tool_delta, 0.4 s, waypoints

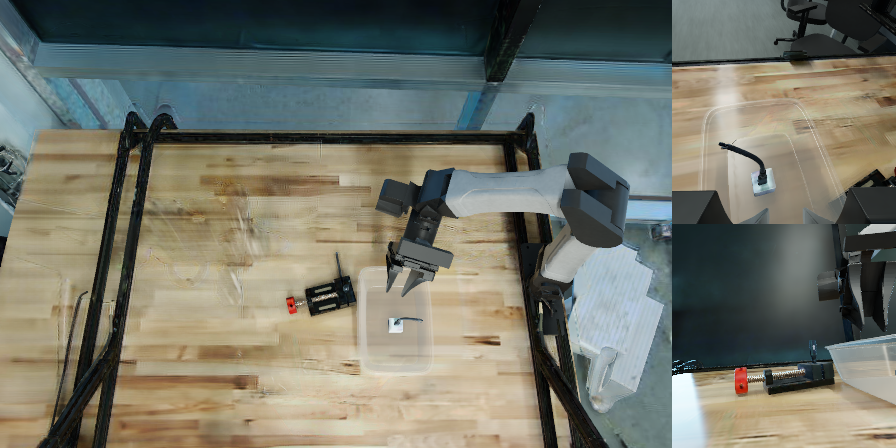R 128 992 270, -29 52 -81, -96 -15 25, 29. Camera 1083, 1 93 38, 100 -1 0

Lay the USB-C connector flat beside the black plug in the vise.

R494489507503502504499
